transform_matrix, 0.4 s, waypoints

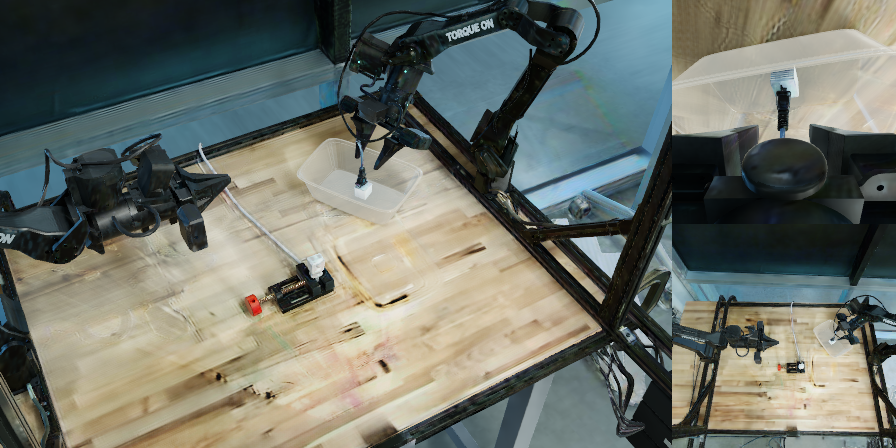R 211 -121 83, 54 18 -82, -32 95 -1, 43. Camera 801 831 1034, -34 -62 -71, -88 48 0
matrix: -0.776 -0.324 0.541 0.211 -0.270 0.946 0.179 -0.121 -0.570 -0.007 -0.822 0.083; gripper: 0.043

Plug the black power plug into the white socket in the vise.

matrix: -0.778 -0.323 0.538 0.229 -0.269 0.946 0.180 -0.115 -0.567 -0.005 -0.823 0.050; gripper: 0.042
